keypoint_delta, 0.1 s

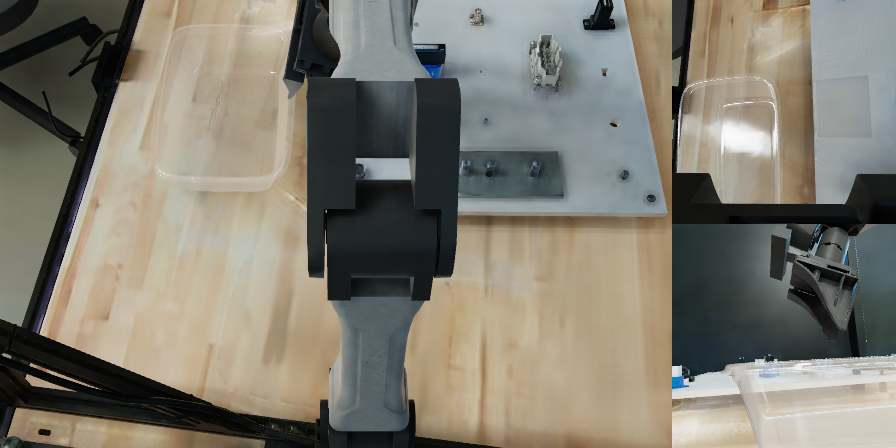R -30 739 569, -29 86 41, 94 34 -3, 35. Camera 843, 0 87 48, 100 0 0

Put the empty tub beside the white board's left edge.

done
